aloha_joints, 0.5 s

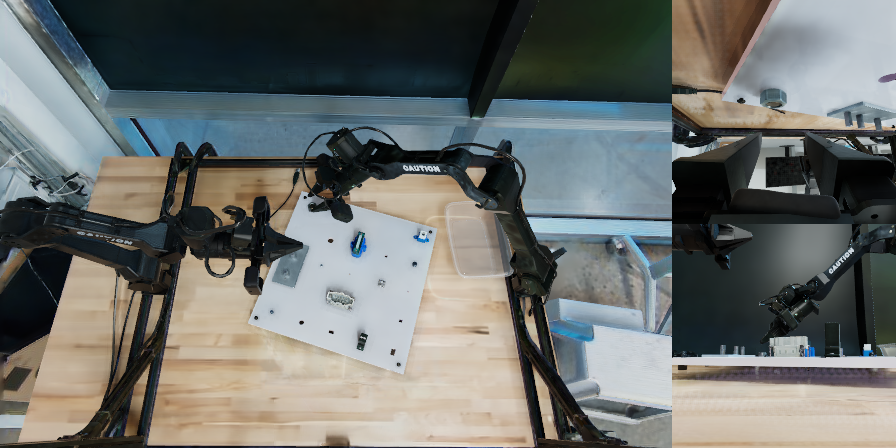R joints -32 128 93 -13 -35 -32, 523 -212 78, 75 20 -63, -23 97 3, 42. Camera 465 299 1009, 0 -43 -90, -100 1 -1
[-0.559, 2.235, 1.617, -0.227, -0.605, -0.552, 0.53]

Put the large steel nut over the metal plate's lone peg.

[-0.588, 2.321, 1.661, -0.219, -0.649, -0.615, 0.46]
